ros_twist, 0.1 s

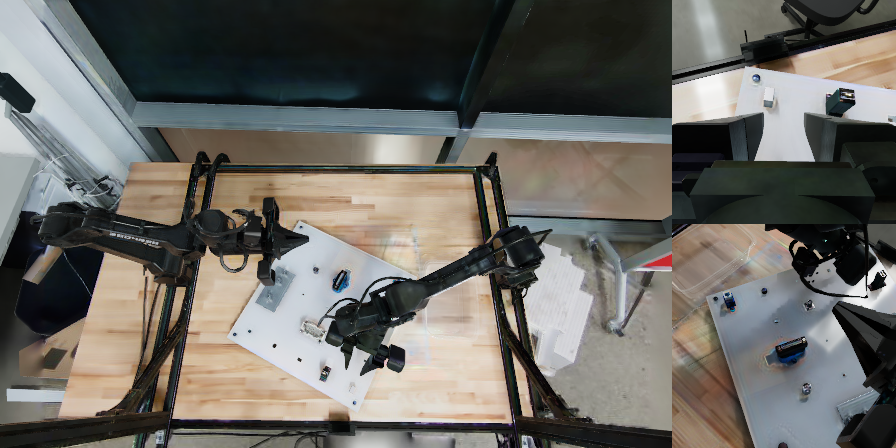R 428 244 92, 31 62 -72, 93 -34 11, 33. Camera 469 303 1037, 1 -42 -91, -100 -1 0

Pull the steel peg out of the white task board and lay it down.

twist: {linear: {x: 0.004, y: -0.164, z: 0.038}, angular: {x: -0.72, y: -1.20, z: 1.33}}
gripper: {position: 0.034}
